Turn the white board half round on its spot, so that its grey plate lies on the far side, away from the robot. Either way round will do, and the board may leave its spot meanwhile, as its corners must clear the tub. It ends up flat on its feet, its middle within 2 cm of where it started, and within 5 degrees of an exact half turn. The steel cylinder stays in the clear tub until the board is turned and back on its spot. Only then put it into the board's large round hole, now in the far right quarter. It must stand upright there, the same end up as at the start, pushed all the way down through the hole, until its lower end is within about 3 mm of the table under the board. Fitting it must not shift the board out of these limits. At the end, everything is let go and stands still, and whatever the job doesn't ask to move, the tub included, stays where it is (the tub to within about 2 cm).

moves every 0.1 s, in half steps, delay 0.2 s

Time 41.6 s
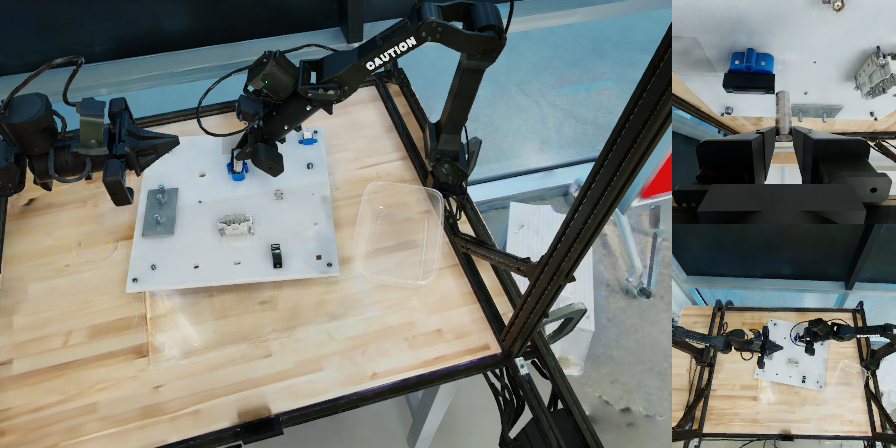C553 R449695435425565494509502400016

R445508524498514504490
R439510528498516504490
R461504520500510504490
R474516509
R478524503
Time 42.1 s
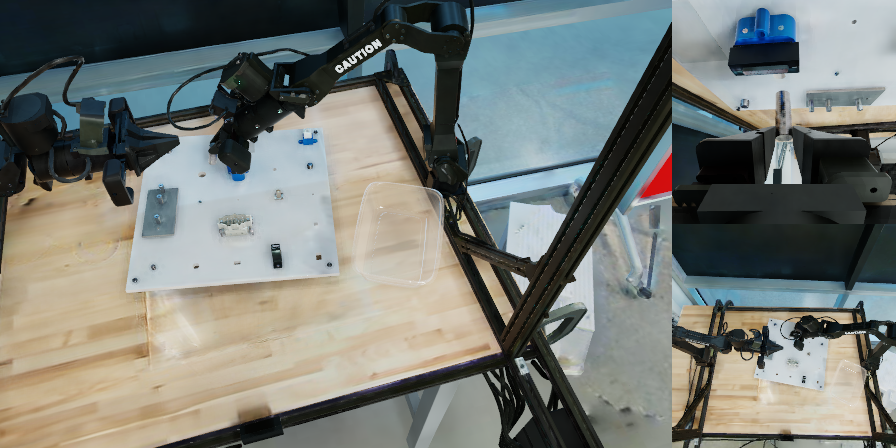C553 R438697441423563502498500400016

R478528503500502500490
R484522501
R486516501
R488512502
R490510504
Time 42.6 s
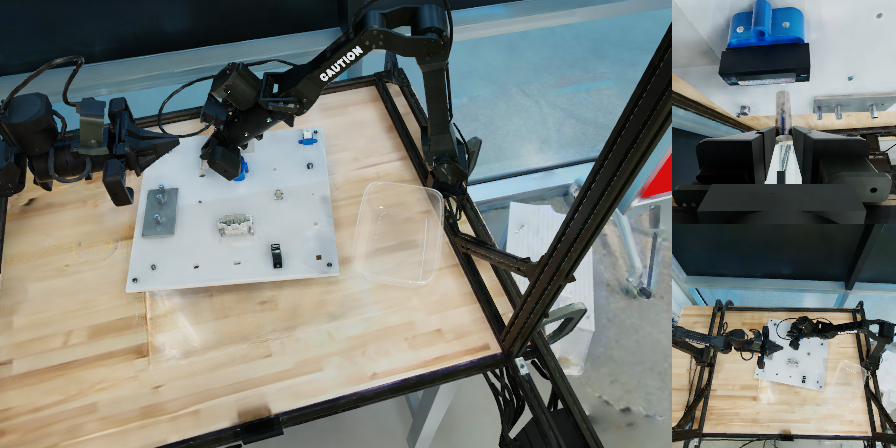C553 R433702441423563502497501400016

R492508502
R492508500
R492506502
R492506500
R494502502
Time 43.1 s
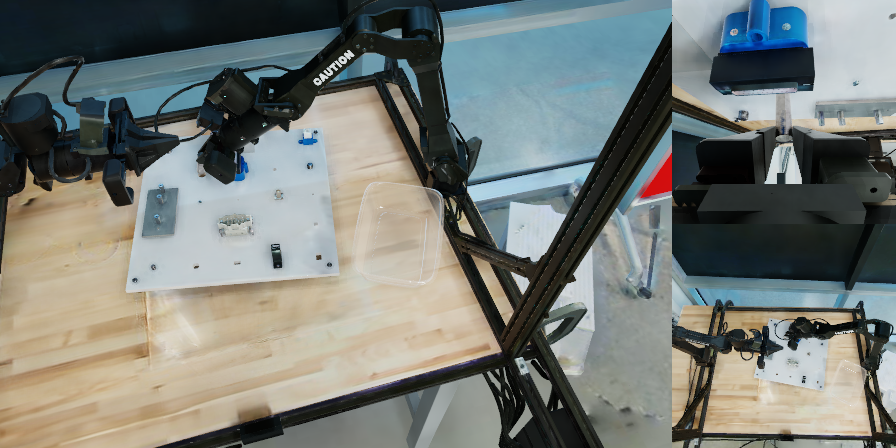C553 R431705441423563502497501400016

hold
hold
hold
R500504500
R502512502
R504514502
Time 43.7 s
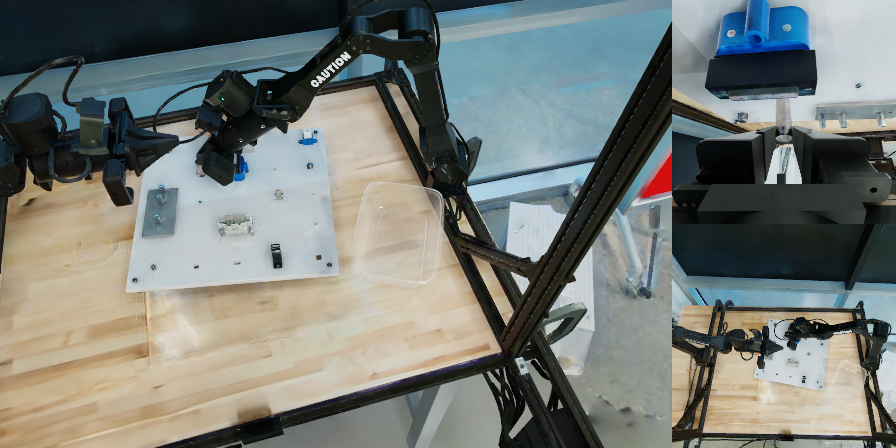C553 R430706441422563502497501400016

R502514500
R504514498
R506516502
R508514498
R512514498
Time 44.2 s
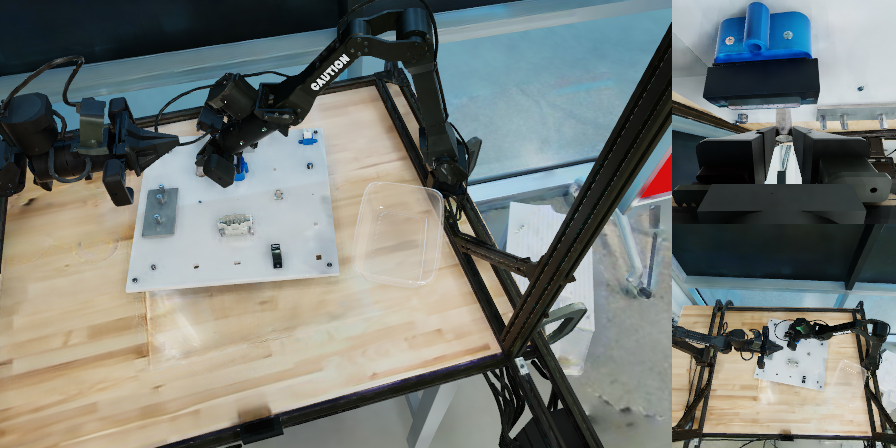C553 R430707441421561503497501400016

R512512500
R514514503
R514512503
R514514501
R506510498499502486490
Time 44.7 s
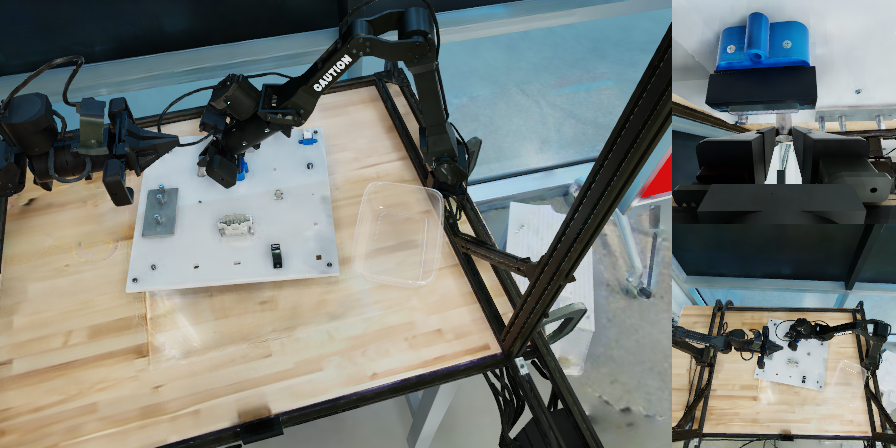C553 R432707441421561502497500400016

R500508502499502476490
R496504502499500472490
R496506502499500472490
R496506502497500474490
R498506504499500474490
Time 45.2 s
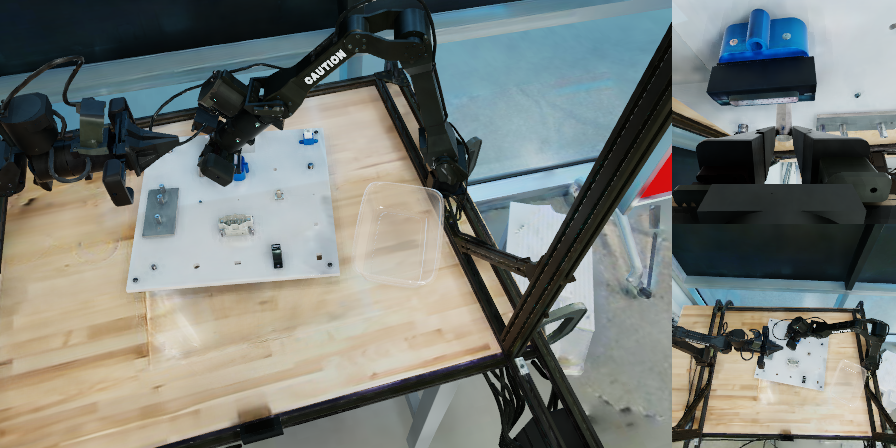C553 R431708441432573502497500400016

R498510498499500484490
R496508498500500494490
R496512502
R496512500
R496508502
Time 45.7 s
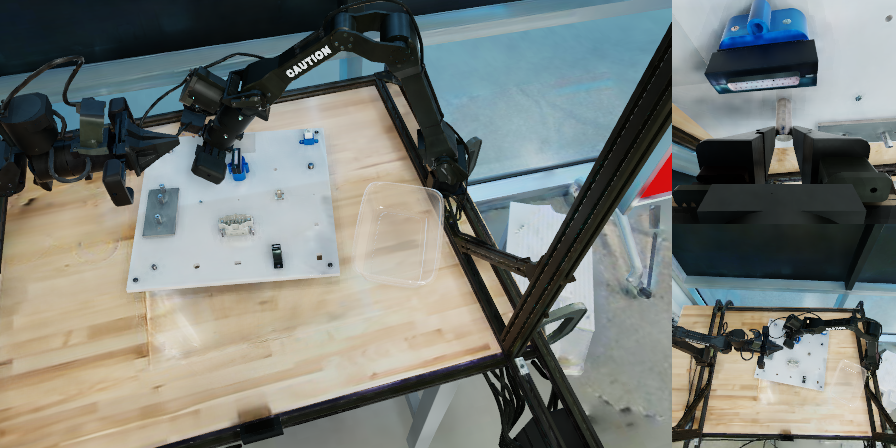C553 R430710441441581502497500400016

hold
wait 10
R500504498
R500512500
R502516500
R502516502
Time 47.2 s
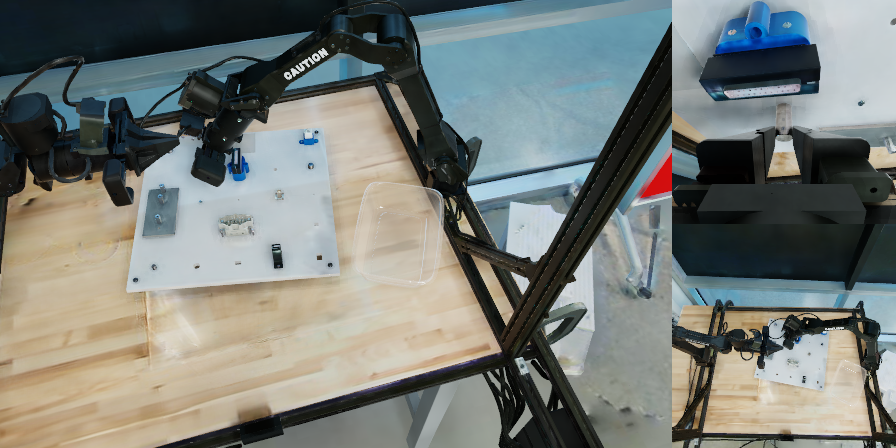C553 R430712441441581502497500400016

R500512500
R502514498
R502514500
R502516498
R504510500
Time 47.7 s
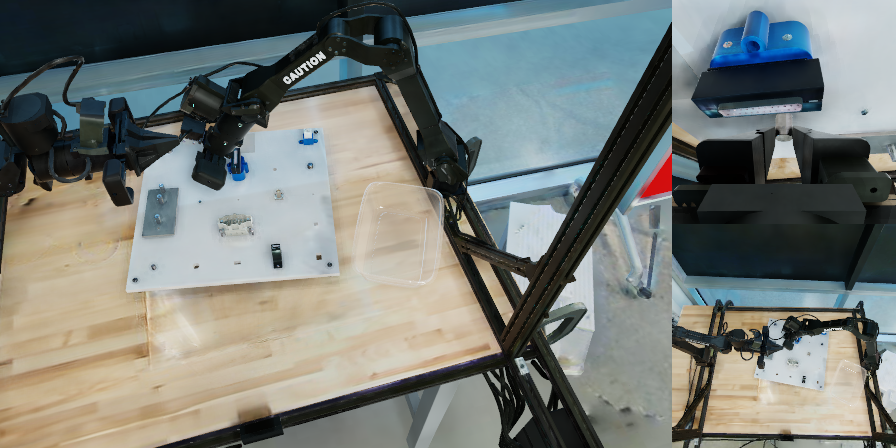C553 R429714442441581502497500400016

R504510500
R504510500
R504508500
R504510500
R504510498
R504508500
R504508500
R502506500
R502508498
R504510498
R504508498
R504508500
R504510500
R504508498
R504508500
R502508500500500498522
R504512502500500496522
R502506500500500498518
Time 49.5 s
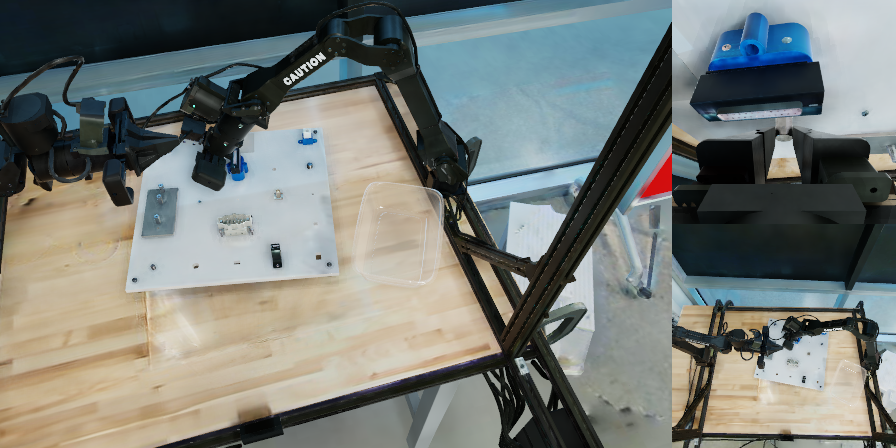C553 R429714442440580502497500400018

R504504500
R504504500
R504504498
R504504500
R510482500
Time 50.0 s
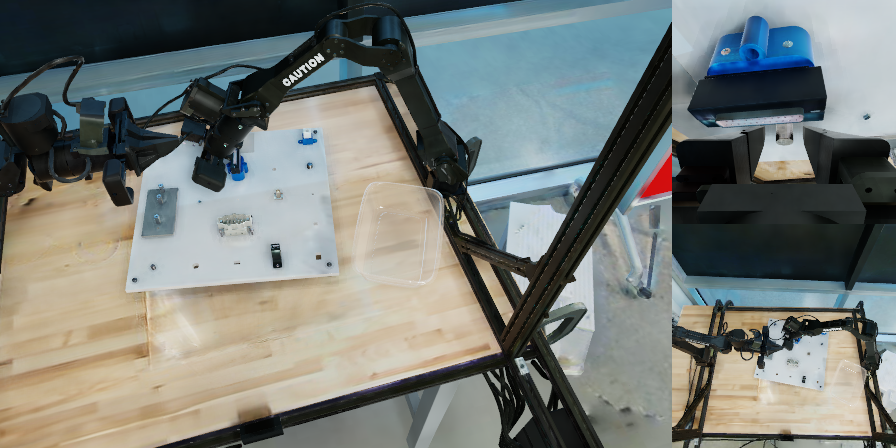C553 R429715442441581502497500400036

R516456499
R542444496500500506500
R564440497501500514500
R560460496501500516500
R542478498502500512500
R530490499500500508500
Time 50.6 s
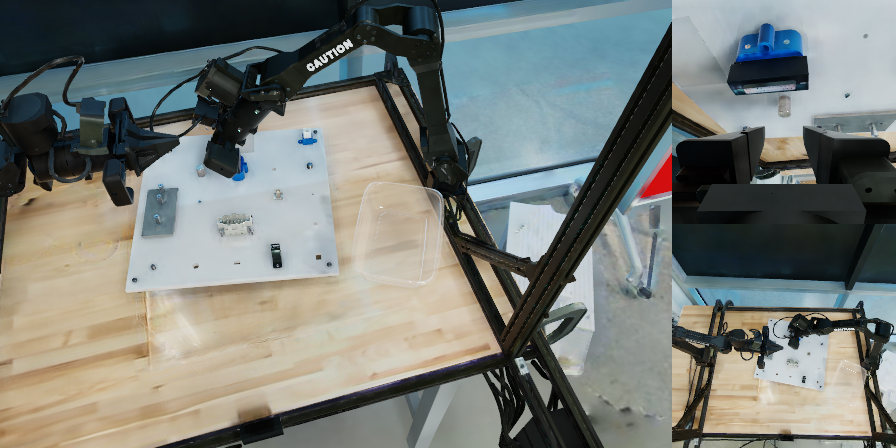C553 R438702441434575502496500400036

R526492497
R522496499500500502500
R516498499500500504500
R514498499
R516502501
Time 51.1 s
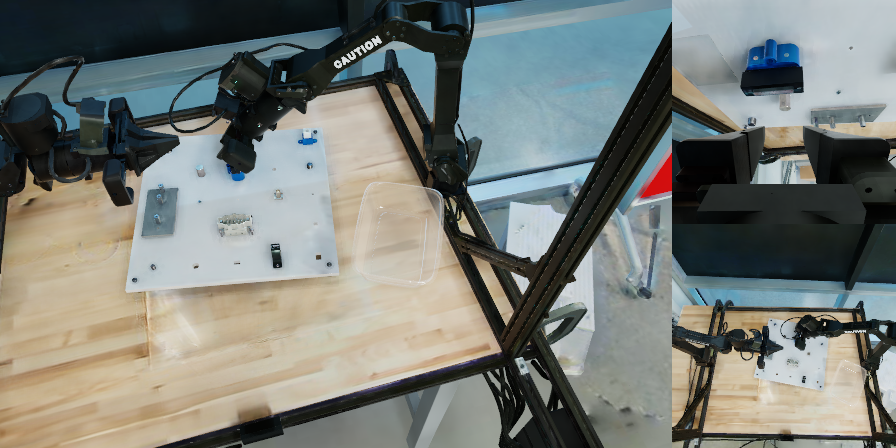C553 R444699441430571503496500400036

R514500499500500502500
R514498499
R512500498
R508504498
R504504498
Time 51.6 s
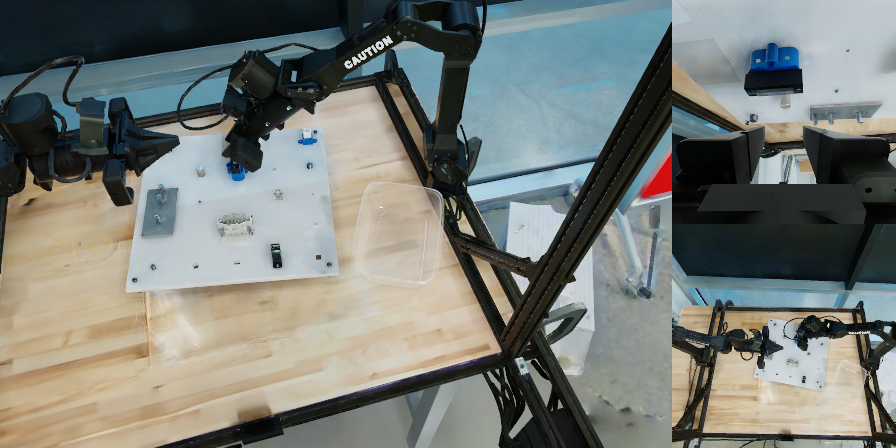C553 R446697441428569503496500400036

R502504500
R504506498
R504504496
R504506498
R502504500
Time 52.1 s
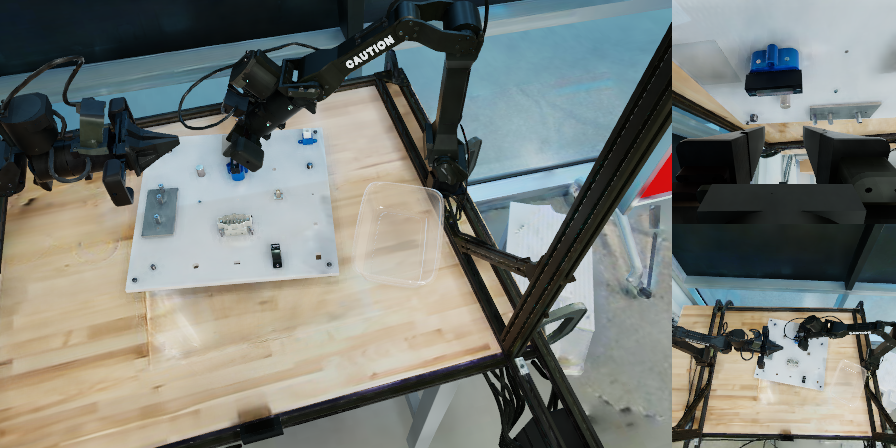C553 R446697441428569503496500400036

R502504500
hold
R504506500
R502502498
R502504500
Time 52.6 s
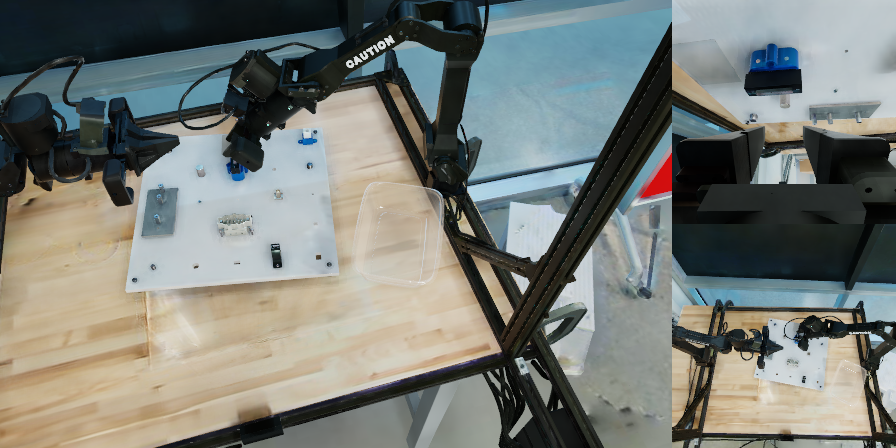C553 R446697441428569503496500400036

R504506500
R502504500
R502504498
R504506498
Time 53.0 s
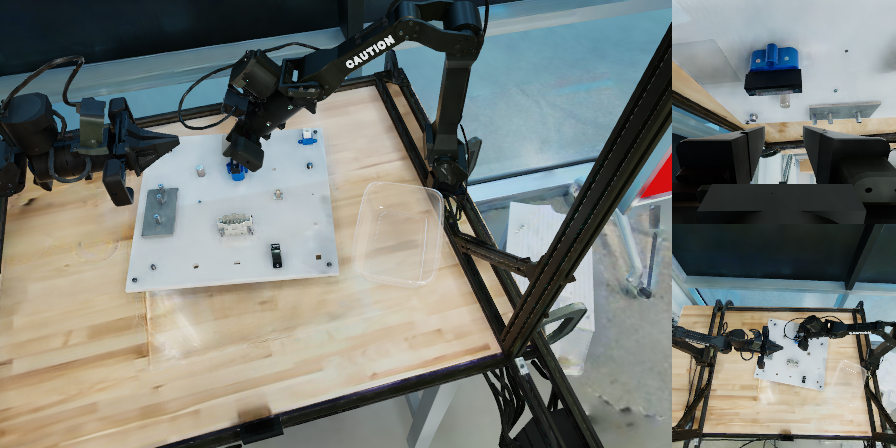C553 R446697441428569503496500400036

R504506500
R504506500
R502504498
R502504498
done
